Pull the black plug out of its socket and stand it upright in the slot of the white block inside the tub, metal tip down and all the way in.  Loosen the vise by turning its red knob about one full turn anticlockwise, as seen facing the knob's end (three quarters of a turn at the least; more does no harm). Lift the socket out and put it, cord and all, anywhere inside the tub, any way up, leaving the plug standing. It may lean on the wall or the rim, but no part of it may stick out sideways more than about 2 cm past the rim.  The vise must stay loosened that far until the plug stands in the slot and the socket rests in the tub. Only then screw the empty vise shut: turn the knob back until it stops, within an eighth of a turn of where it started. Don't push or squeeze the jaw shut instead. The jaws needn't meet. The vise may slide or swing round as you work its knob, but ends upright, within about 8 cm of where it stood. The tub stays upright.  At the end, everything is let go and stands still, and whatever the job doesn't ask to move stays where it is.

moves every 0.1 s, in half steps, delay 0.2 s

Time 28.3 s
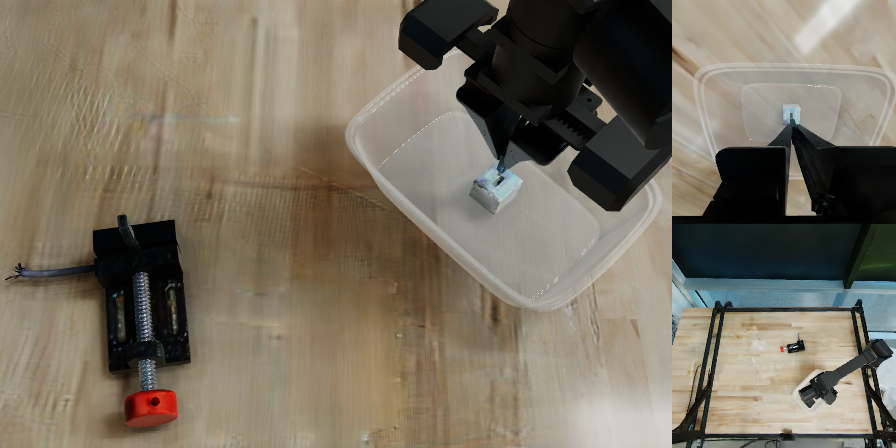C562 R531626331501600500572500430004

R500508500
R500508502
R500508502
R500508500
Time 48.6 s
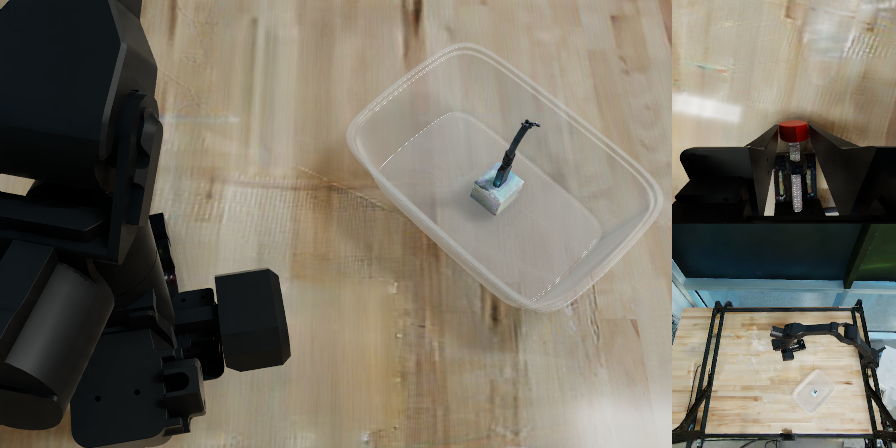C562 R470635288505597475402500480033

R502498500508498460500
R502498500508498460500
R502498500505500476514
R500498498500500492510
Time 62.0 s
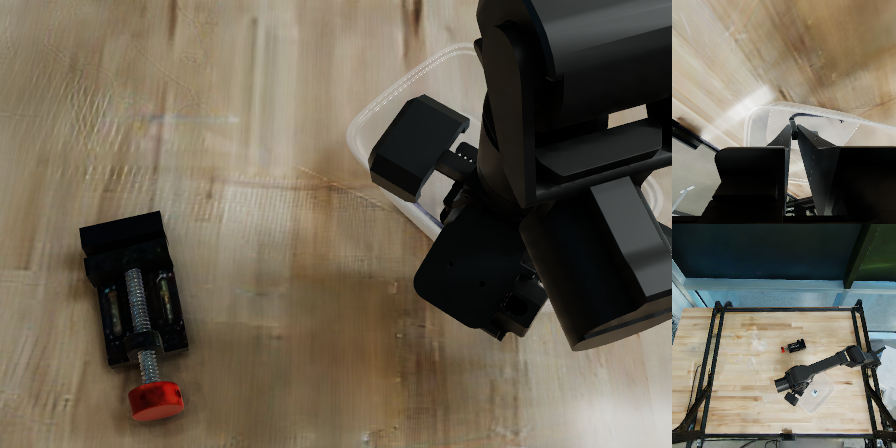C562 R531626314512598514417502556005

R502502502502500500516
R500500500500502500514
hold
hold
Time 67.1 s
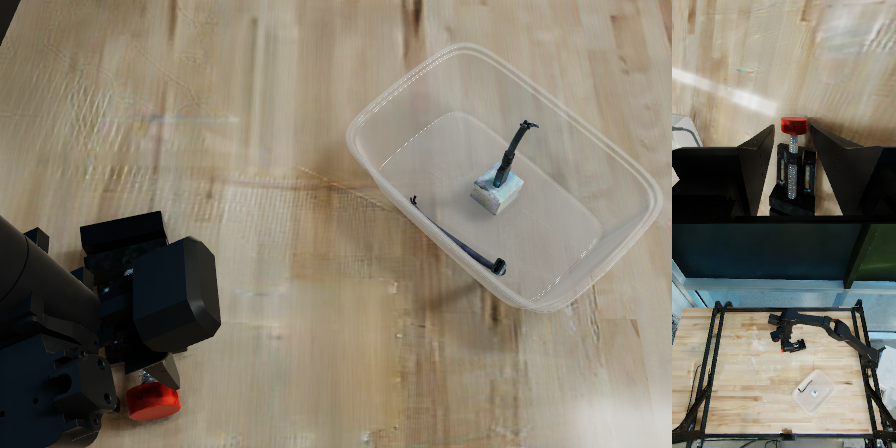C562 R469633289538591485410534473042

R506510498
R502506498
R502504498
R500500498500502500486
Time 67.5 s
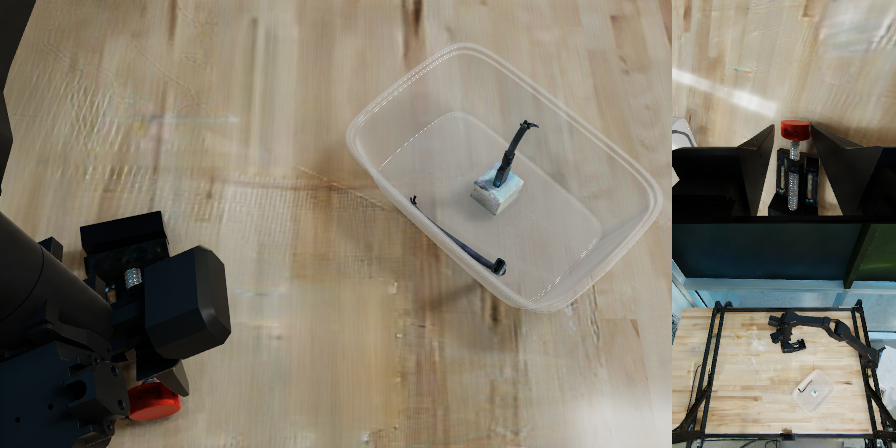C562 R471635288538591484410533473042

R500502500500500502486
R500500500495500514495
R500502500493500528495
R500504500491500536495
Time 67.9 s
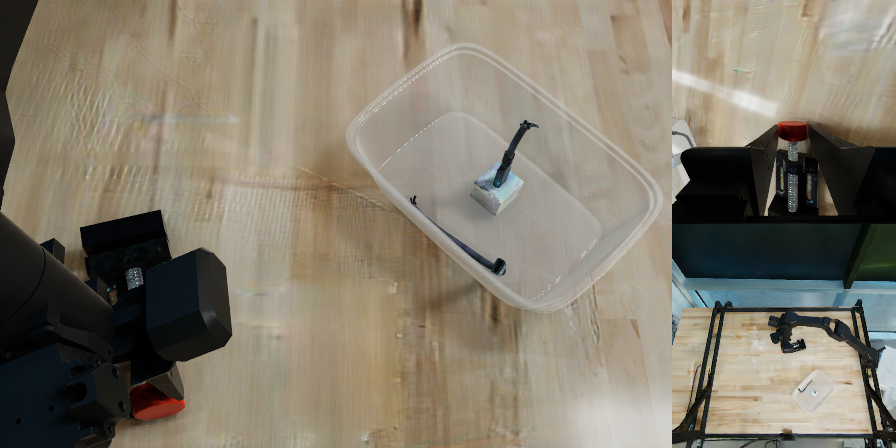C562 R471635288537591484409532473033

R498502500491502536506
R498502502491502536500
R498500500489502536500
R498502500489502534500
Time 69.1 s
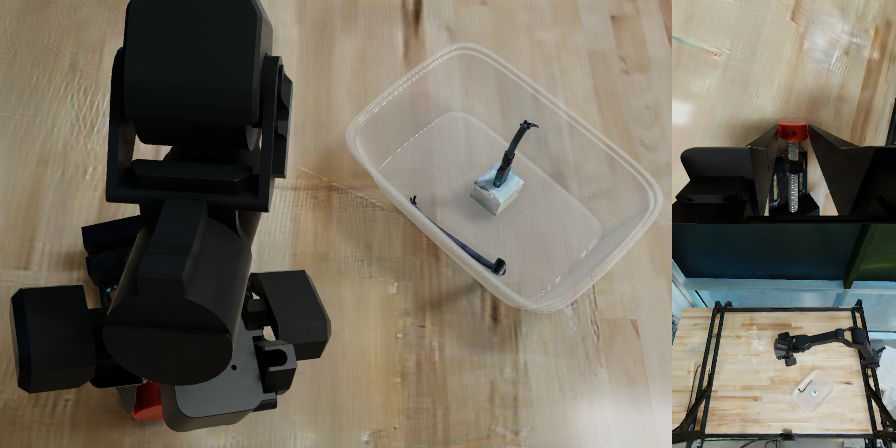C562 R470635288470588464412460474035

R500498500509500470500
R500496498509500464500
R500502500509498464500
R502500498509498466500
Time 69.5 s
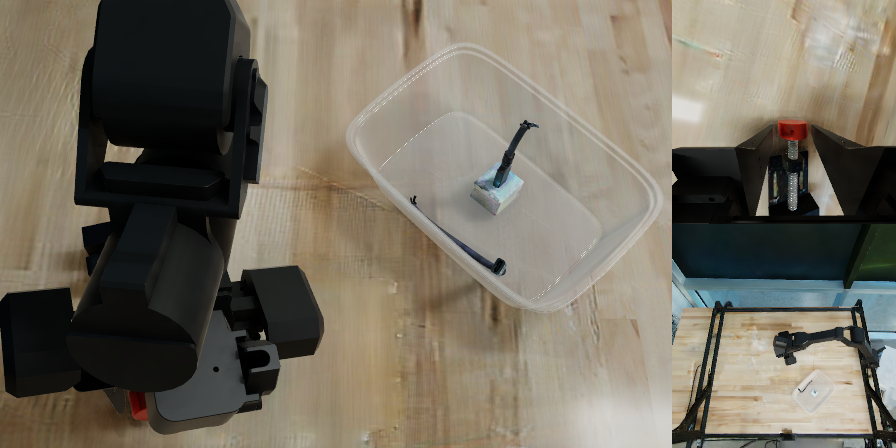C562 R470635288481593468408471473043

R504500500509498464500
R502498500509500464500
R500498500509500466500
R500500500509500466500
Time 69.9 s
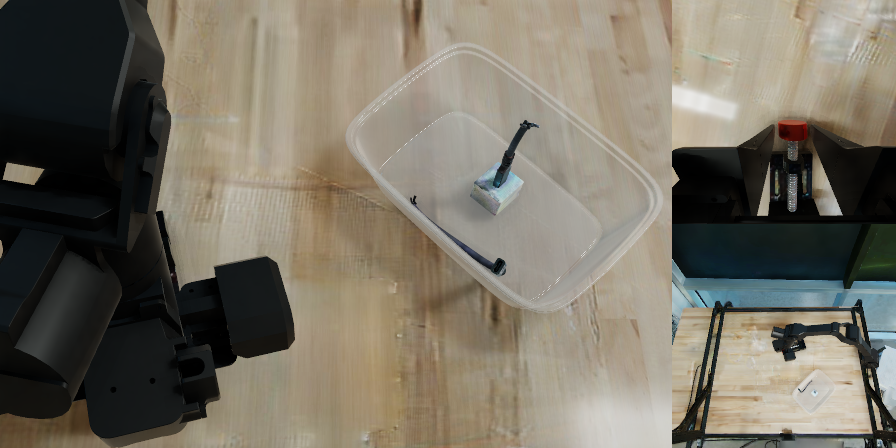C562 R470635288504597474404496472042

R502498500509498466500
R502498500509498464500
R502498500509500464500
R500500500505500480486
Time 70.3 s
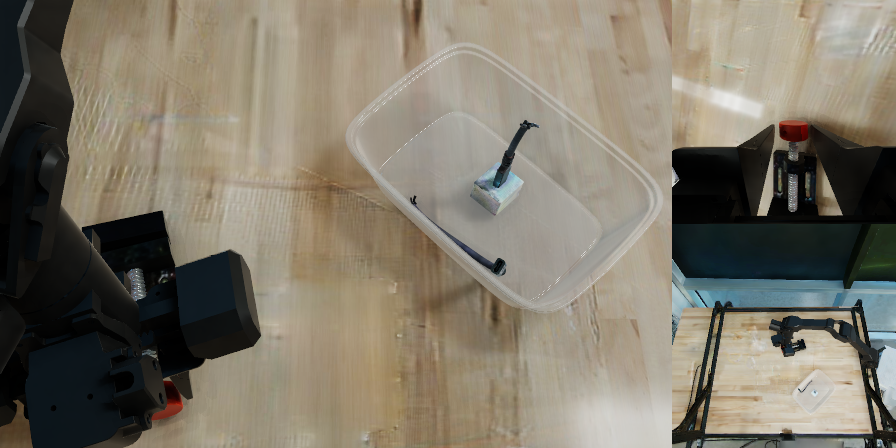C562 R471635288527594481406521473042

R500500500502500494486
R502500500495498516495
R498502500493500530495
R500502498491500536495
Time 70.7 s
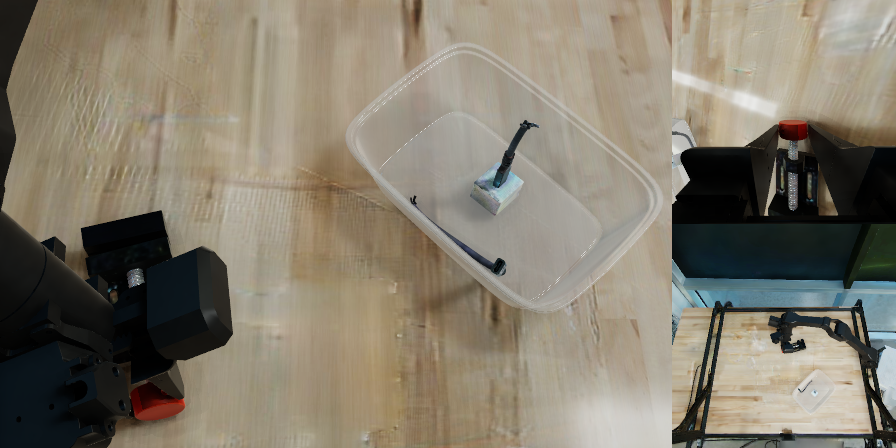C562 R471635288537591483409532474033

R498504500491502534506
R498504500491502534500
R498502500491502536500
R500502500491500536500
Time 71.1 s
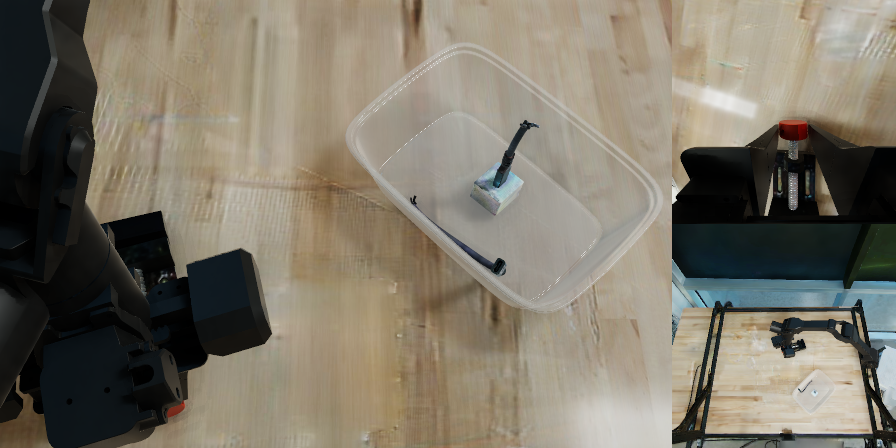C562 R471635288513596476404506472033

R498502500489500536500
R496502500489500536500
R498502500491502534500
R498502500491502534500
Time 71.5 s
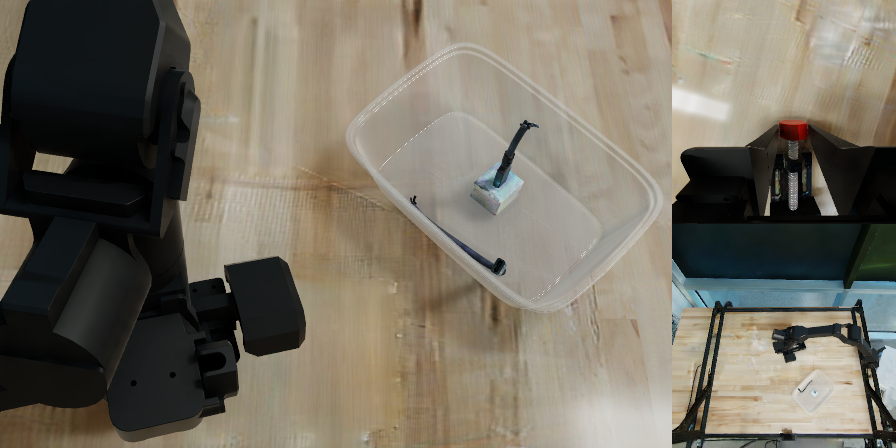C562 R471635288492595470406483472033

R498502500491502536500
R498502502495500520514
R498502502500500506510
R500502502505500484505
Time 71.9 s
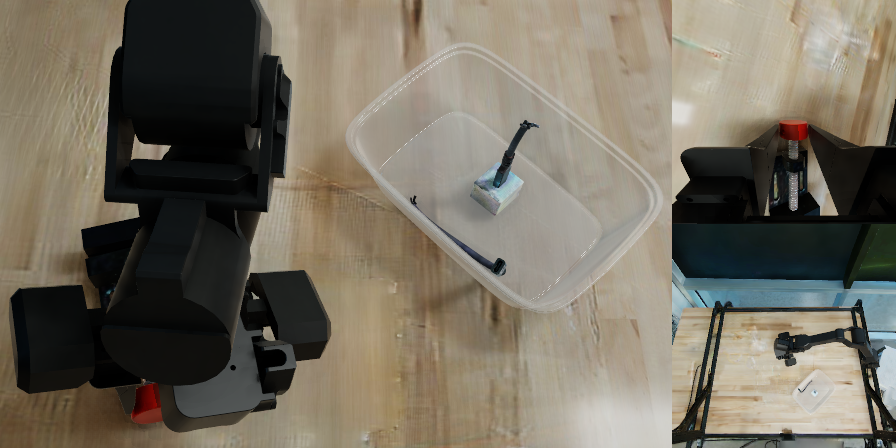C562 R470635288470588464412460474035

R502500500507500472500
R500498500509500464500
R500500500509500464500
R502500500509498464500
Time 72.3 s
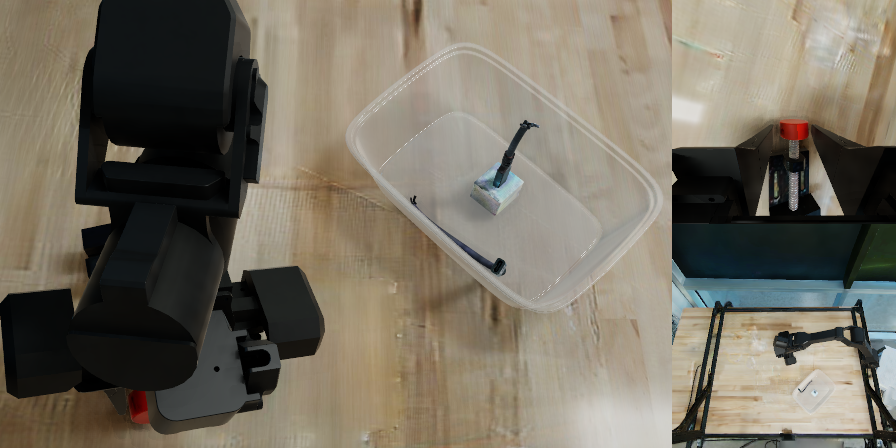C562 R470635288481592467408471473043

R502500500509498466500
R502498500509498466500
R500498500509500464500
R502498500509500464500
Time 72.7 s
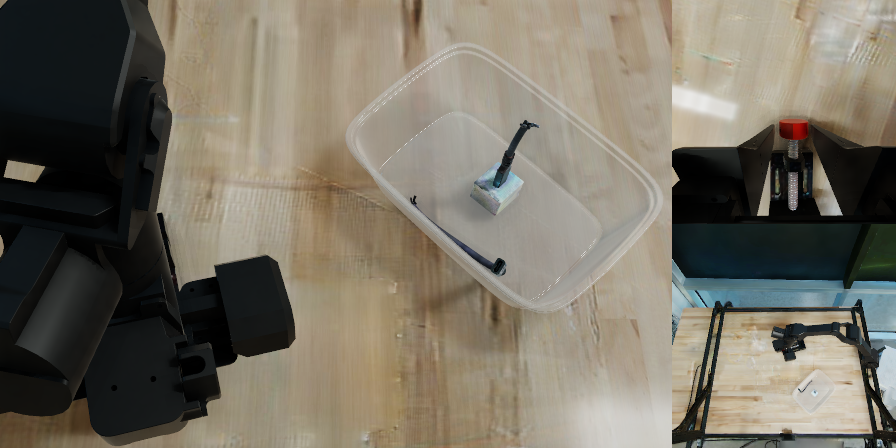C562 R470635288504596474404496472042

R502498498509498464500
R502500500511498466500
R502498498509498466500
R502500500505500480486
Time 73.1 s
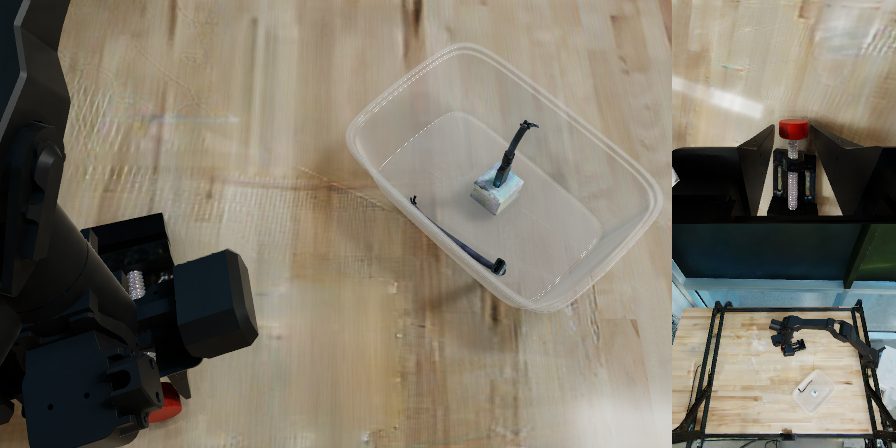C562 R470635288527594481406522473042

R500500500500500494486
R500502500497500516495
R498500498493500530500
R500502500491500536500
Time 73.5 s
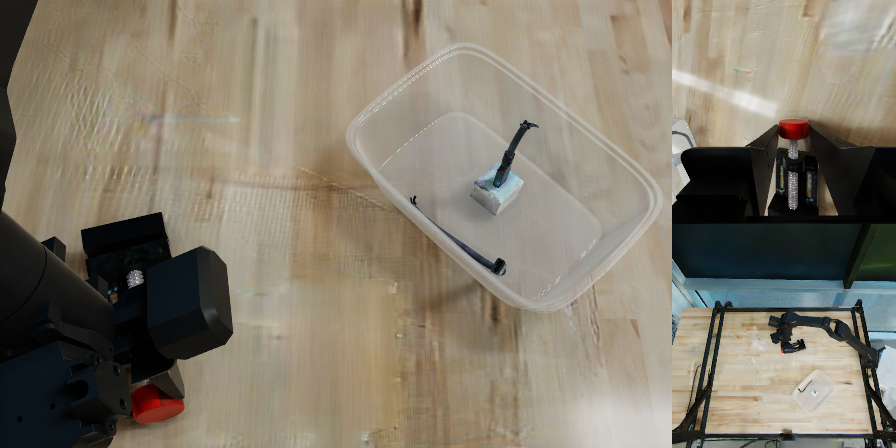C562 R471635288537591483409532473032

R498502500489502534506
R498502500489502534500
R498504500491502536500
R498502500491500536500
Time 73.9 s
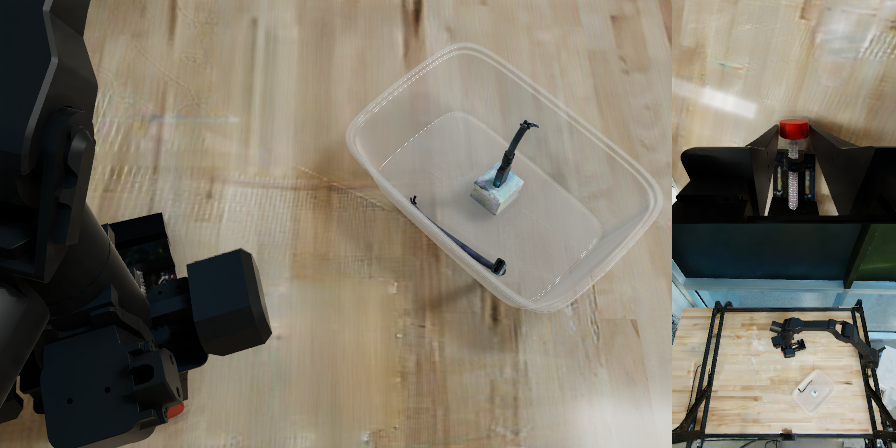C562 R471635288516596477405509472032

R498502500491500536500
R498502502491502536500
R498502500491502534500
R498502500491502534500
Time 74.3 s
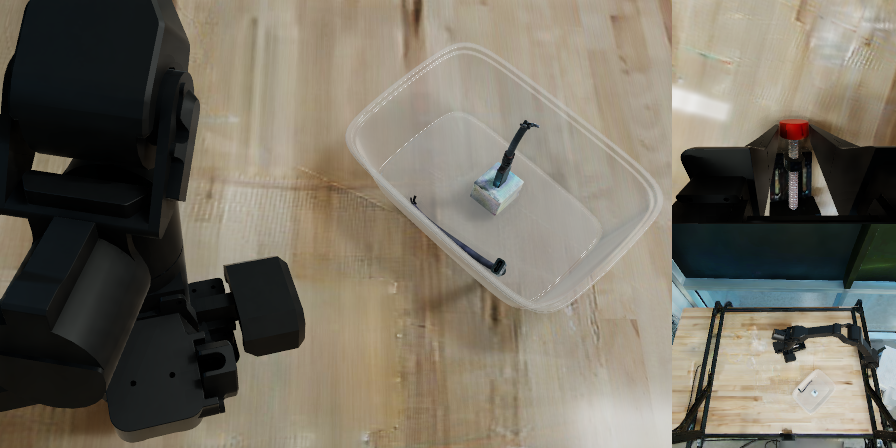C562 R471635288492595470406483472032

R498502500491502536500
R498504502495500522514
R498502502498500506510
R500502502500500498505
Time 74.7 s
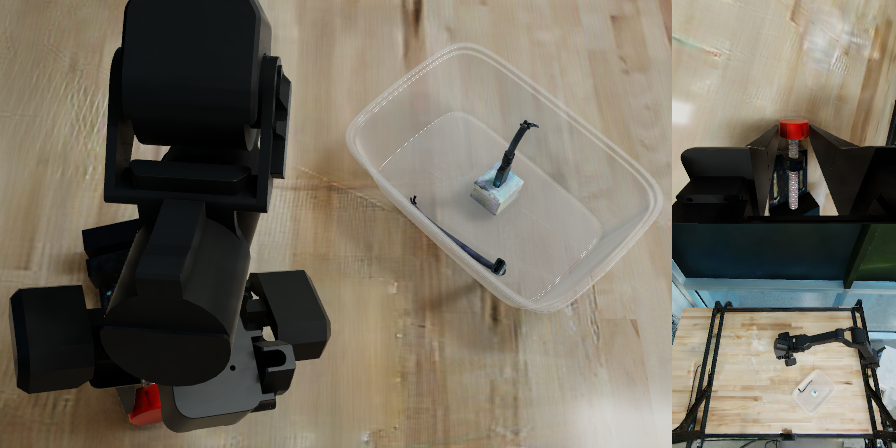C562 R470635288470588464412460474035

hold
hold
hold
hold
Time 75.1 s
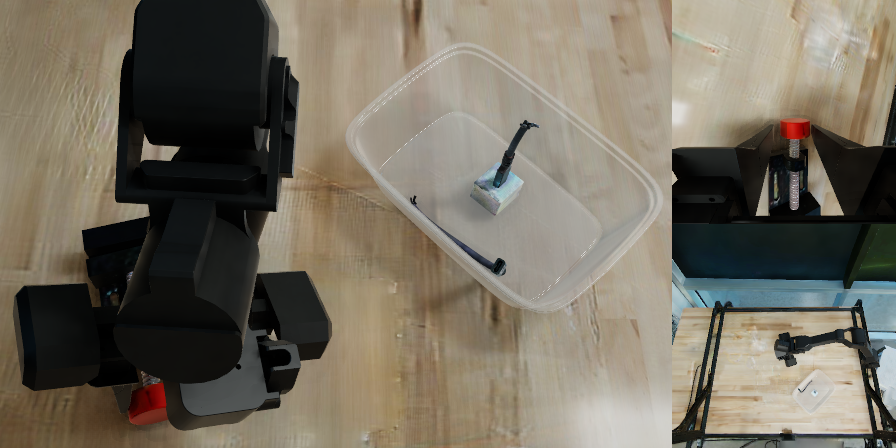C562 R470635288470588464412459474043

hold
R500498496503500486500
R502498494507500472500
R502500498511500464500
R502502500511498464500
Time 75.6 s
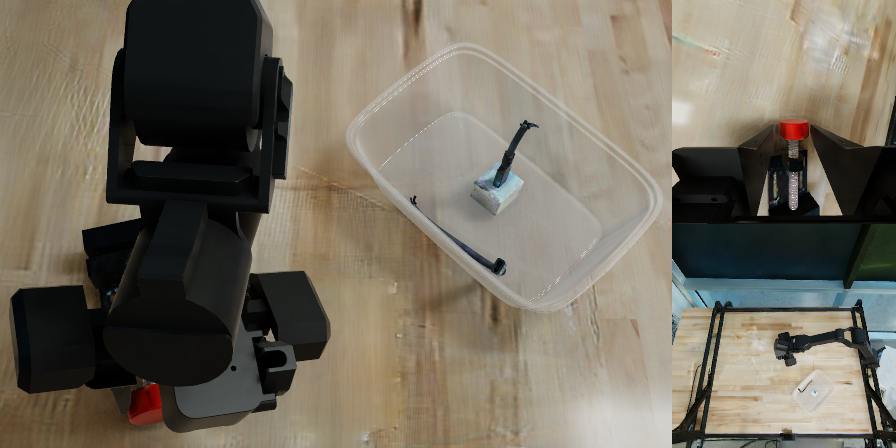C562 R470635288478591466409468473042

R502502500509498464500
R504502500509498464500
R502500500509498464500
R502498500509500464500
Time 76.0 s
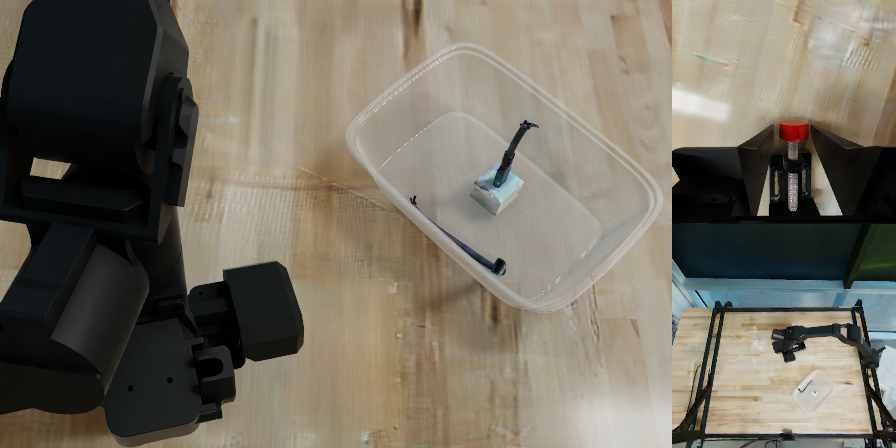C562 R470635288498596472404490472042

R502500500511500464500
R502502500511498466500
R502500500509498466500
R502500500509498466500
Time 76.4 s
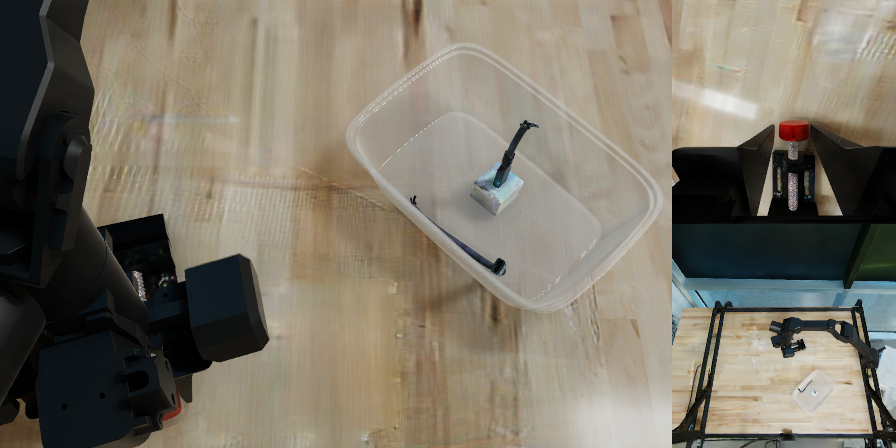C562 R471635288521595479405515473042

R502502500507500478486
R502502500502500494486
R502502500495500514495
R500502500493500528500
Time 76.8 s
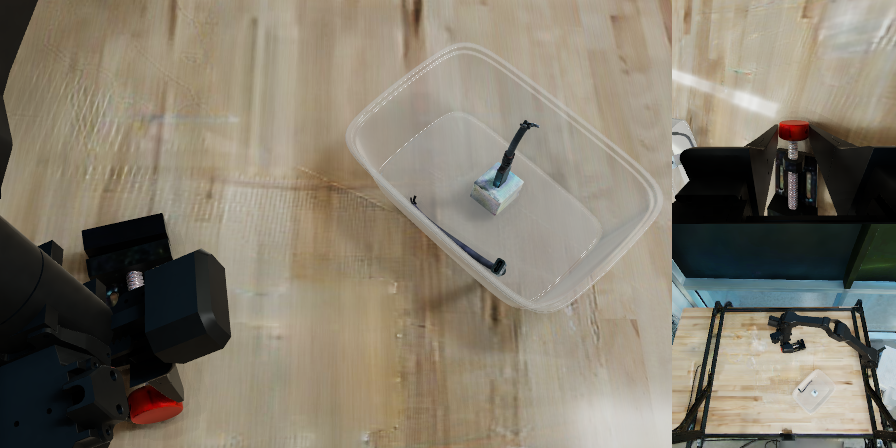C562 R471635288539591484410534474033

R500502500491500536500
R500504500491500536506
R500504500491500534500
R498504502491502534500
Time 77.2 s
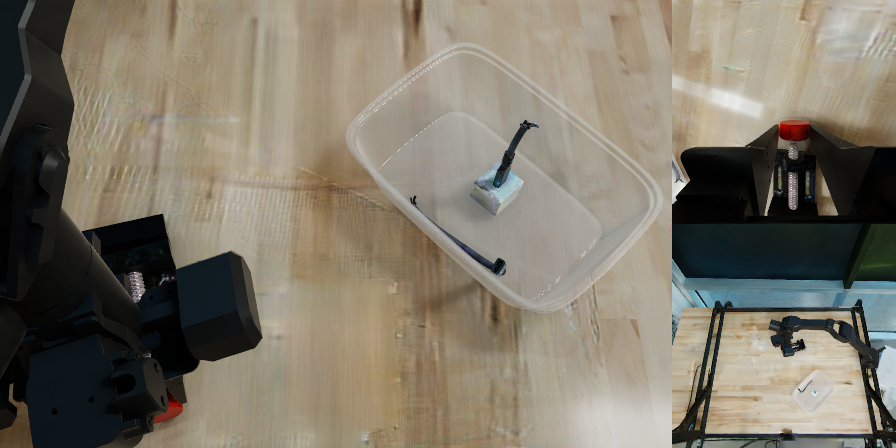C562 R471635288521596479405515472033

R498504500491502536500
R500504500491500536500
R500504502491500536500
R498504502491500534500
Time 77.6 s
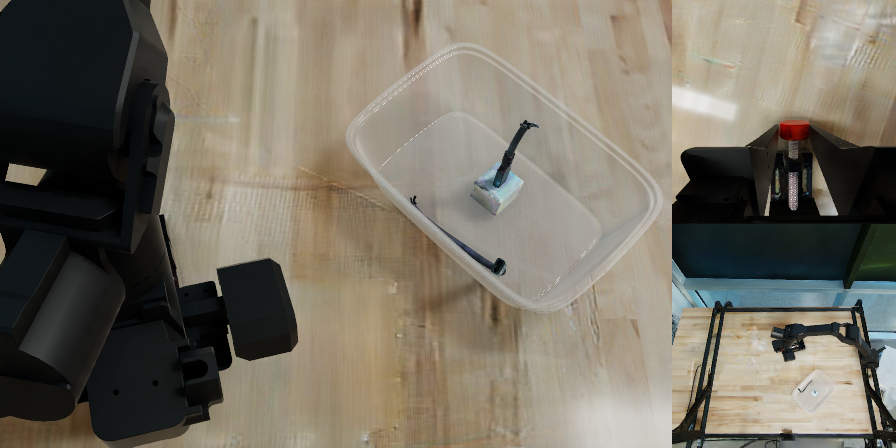C562 R471635288498596472405490472033

R498502500491502534500
R498504500491502536500
R498502500493500522514
R498502502498500506510
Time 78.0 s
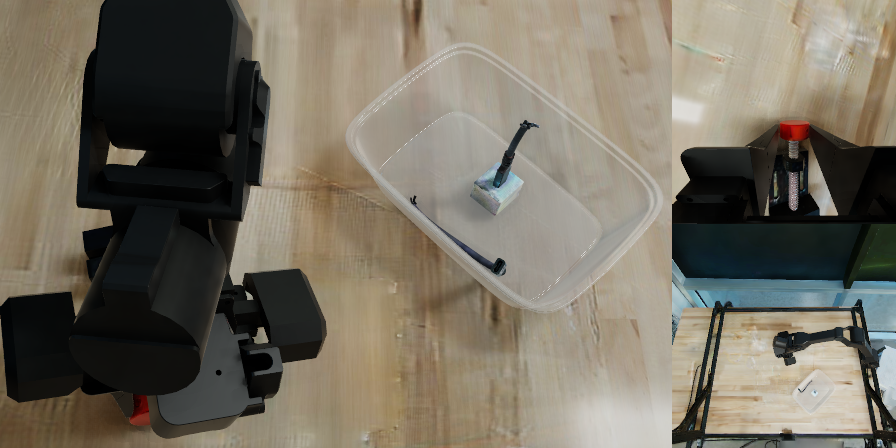C562 R471635287475590465410465473033

R500504502505500484505
R500500502509500470500
R502500502511498464500
R504502500511498464500
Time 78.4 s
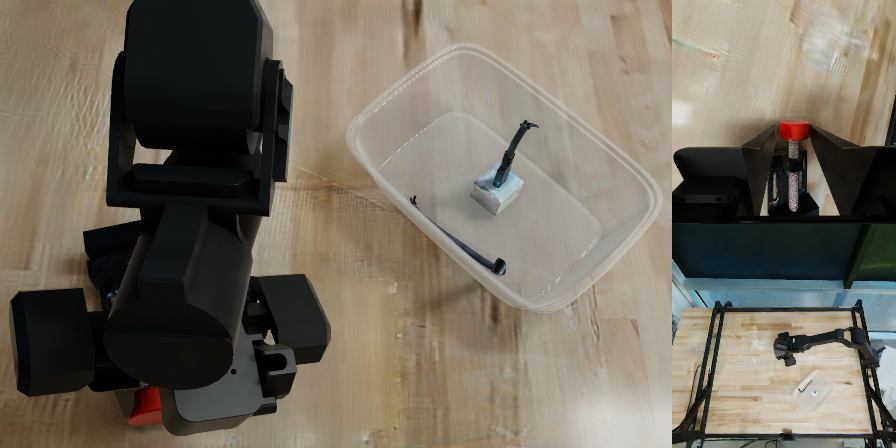C562 R470635287475590465410464474041

R502502500511498464500
R502500500509500464500
R502500500509500466500
R500500500509498466500
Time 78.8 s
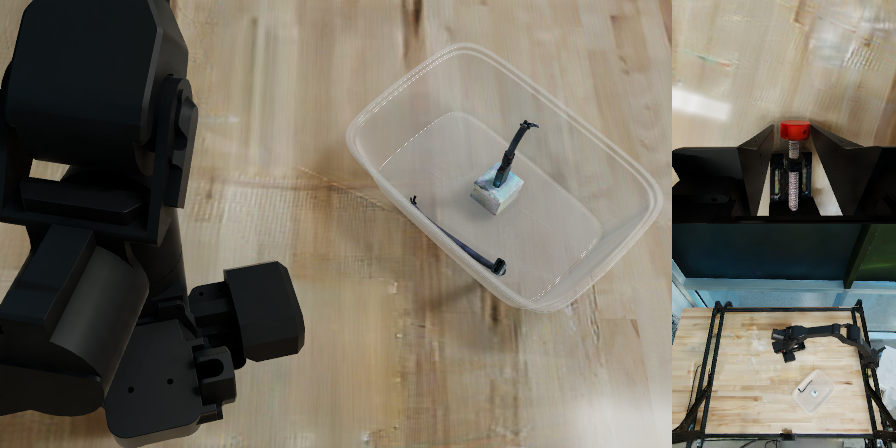C562 R470635288498596472404490472042

R502500500509498464500
R500500502509500464500
R502502500511500464500
R502502500511498464500
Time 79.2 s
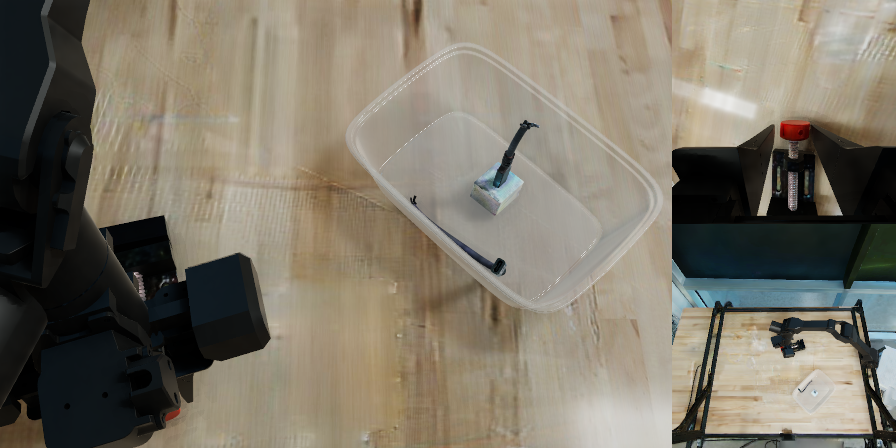C562 R471635288521595479405515472042

R500500500505498480486
R502500500502500494486
R502502500497500516495
R500504500491500530500
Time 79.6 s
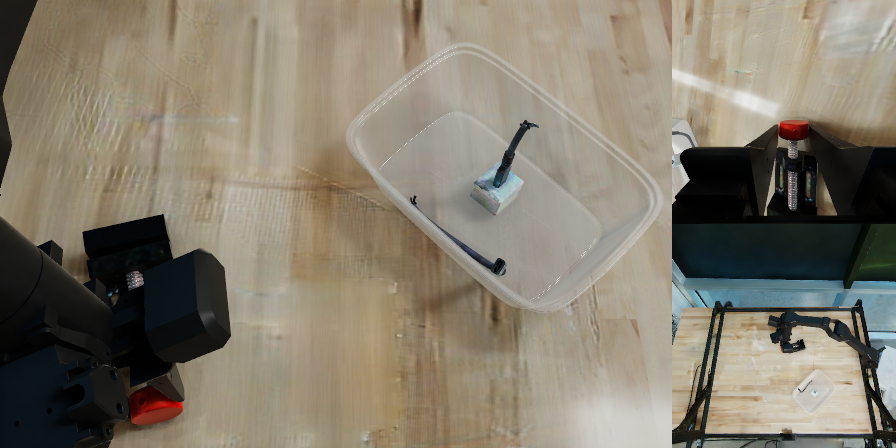C562 R471635288539591484410534473033

R500504502491500536500
R500504500491502534506
R498504500491502534500
R500504500491500536500
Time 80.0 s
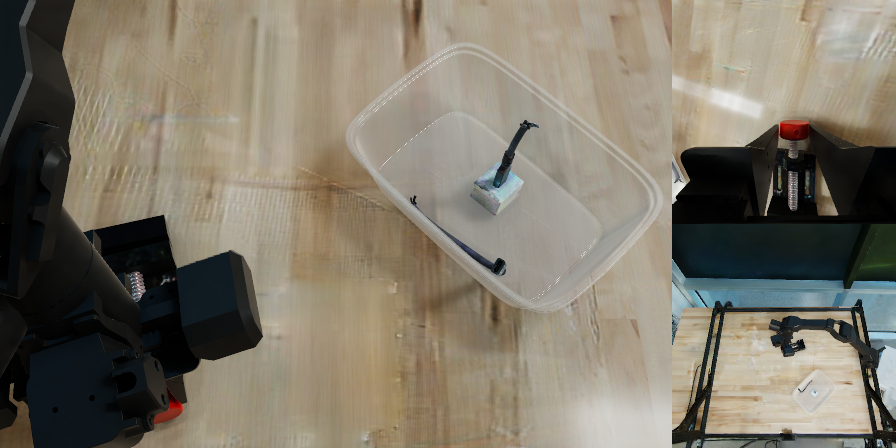C562 R471635288521595479405515472033

R498504502491500536500
R498504502491502536500
R500504502491502534500
R498504500491500536500
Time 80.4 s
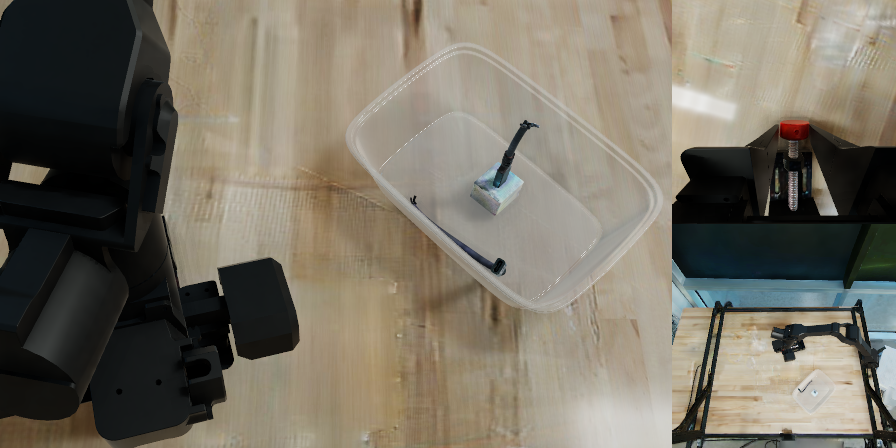C562 R471635288498596472405489472033

R498504500491500536500
R498504502491502534500
R500504502495500520514
R500504502500500506510
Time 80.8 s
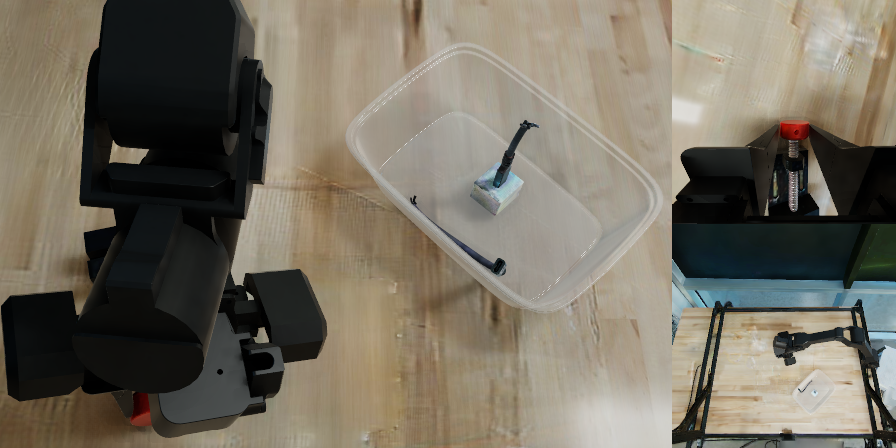C562 R471635287475590465410464473033

R500504502502500498505
hold
hold
hold
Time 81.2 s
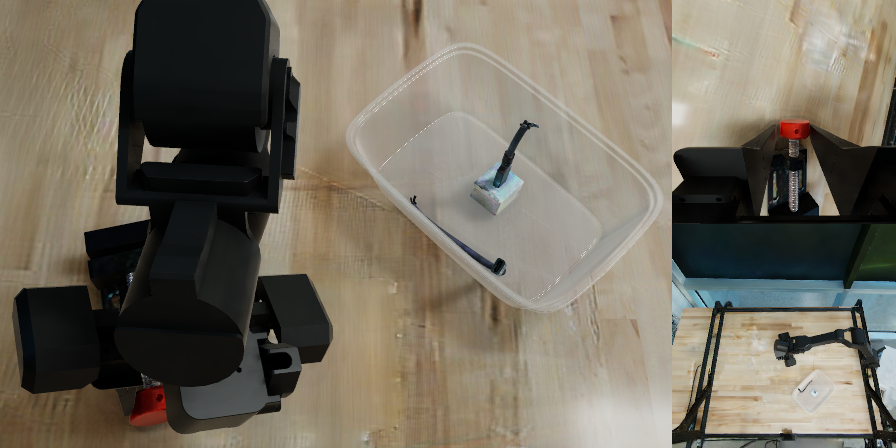C562 R471635288470588464412460474043

hold
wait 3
R500500498505500486500
R500500500509498472500
R502496498509498464500
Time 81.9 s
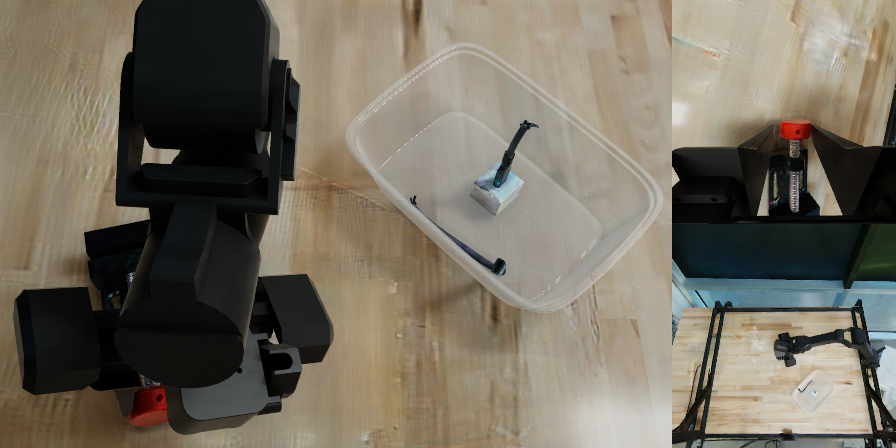C562 R470635288471589464412461474042

R502498500509500466500
R502500500509500466500
R502500500509500464500
R500500500509498464500
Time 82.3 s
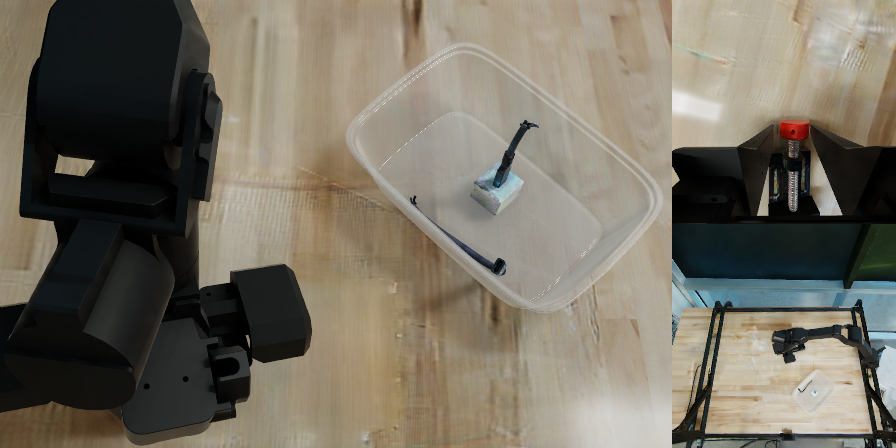C562 R471635288492595471405483472042

R500498500509498466500
R500500500509498466500
R502498500509500464500
R500498500509500464500
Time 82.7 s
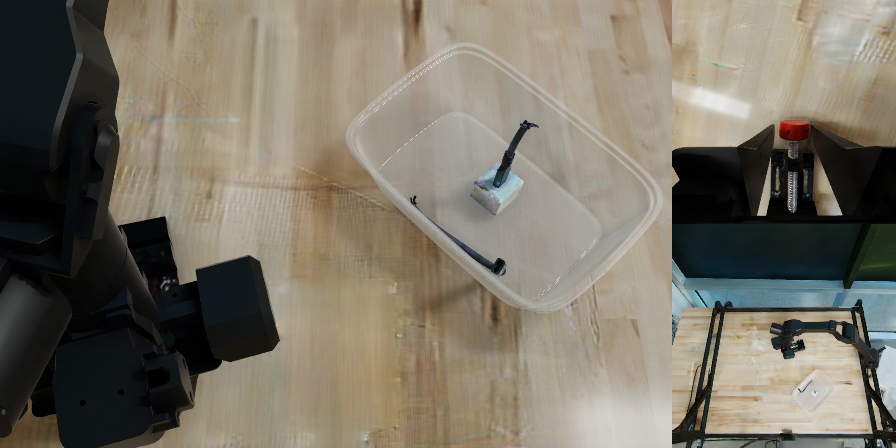C562 R471635287515596477404509472042

R502498500509500464500
R500498500505498480486
R500498498502498496486
R500500498495500516495
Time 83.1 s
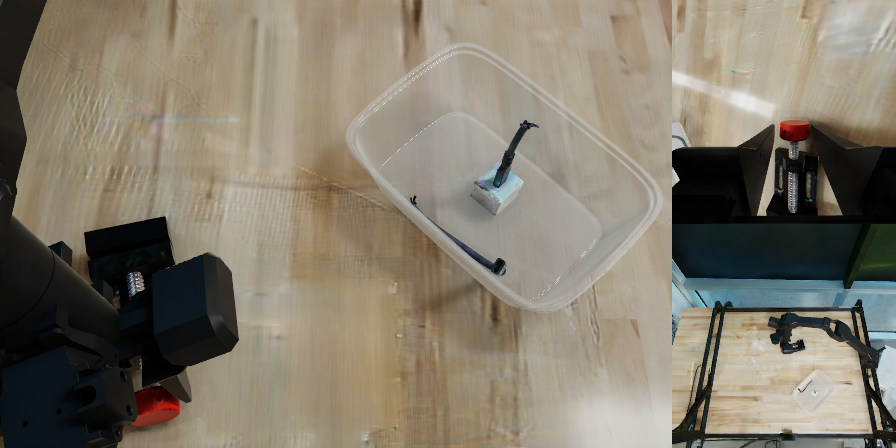C562 R471635288538591483409533474037

R500500500491502530500
R500500500491500536500
R498500498491500536506
R498502500491502534500
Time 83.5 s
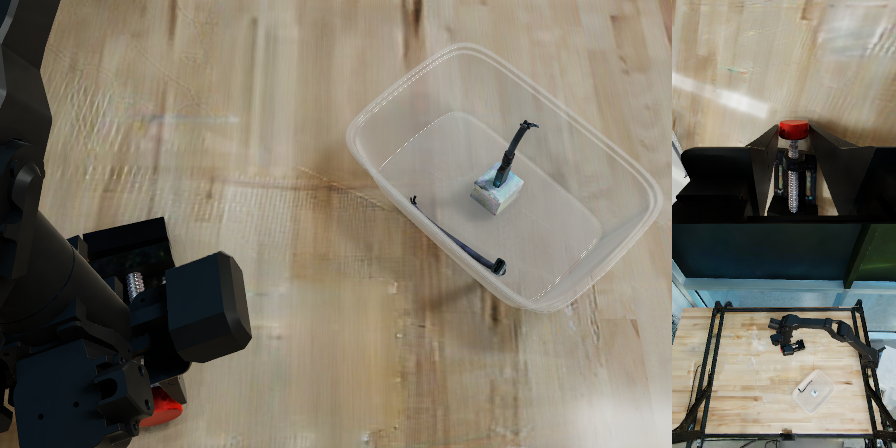C562 R471635288527594481406521473032

R498502502489502536500
R498502502491500536500
R498502500491500536500
R498502500491502534500
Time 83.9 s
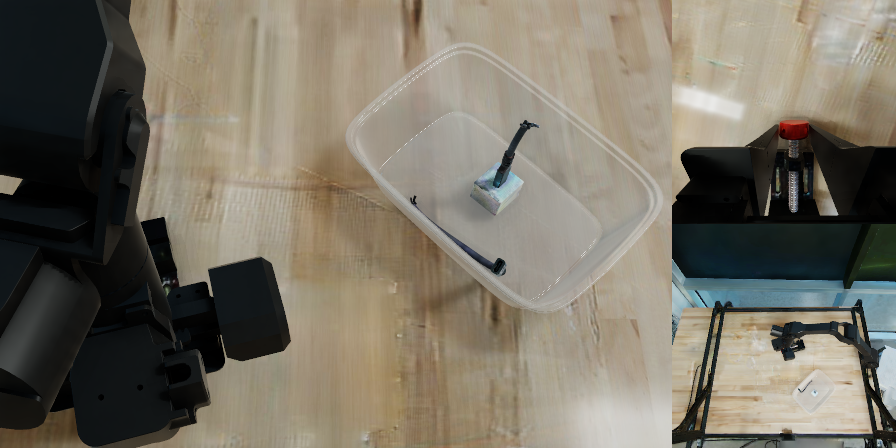C562 R471635287504596474404496472032

R498502500491502536500
R498502500491502536500
R496502502491500536500
R498502502493500520514
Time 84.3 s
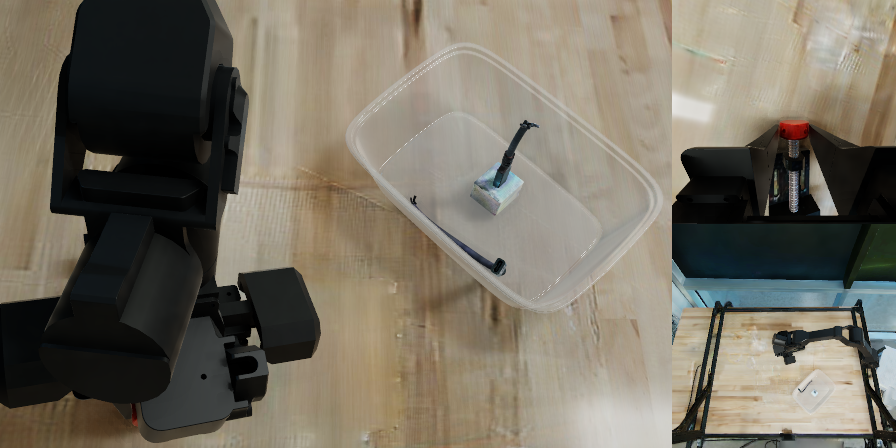C562 R471635287480592467408471473032

R500502500498500504510
R500500500505500484505
R500498500509500472500
R502498500509500464500
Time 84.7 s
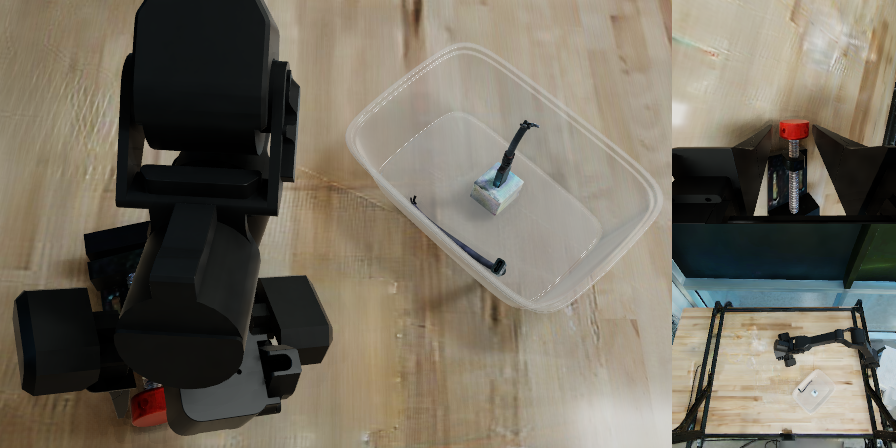C562 R470635287471589464412461474042

R500500500509500464500
R502500500509498466500
R504498500509498466500
R502498500509500466500
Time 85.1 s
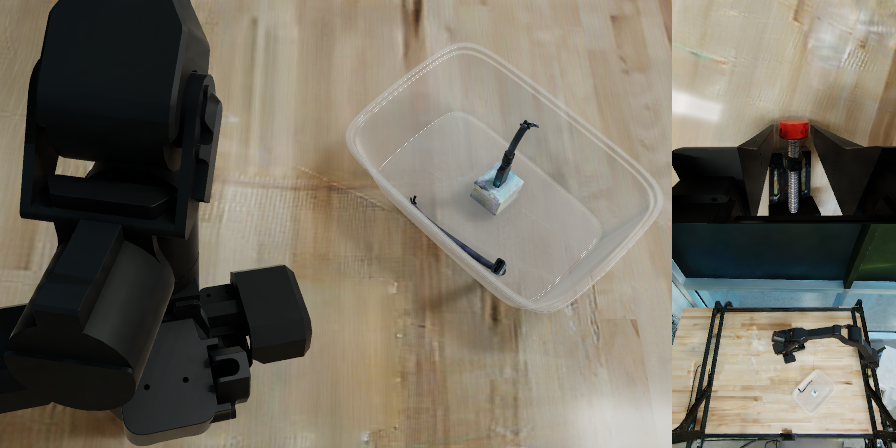C562 R470635287492595471405484472042

R502496500509500464500
R500498500509498464500
R500498500509498464500
R502498500509498466500
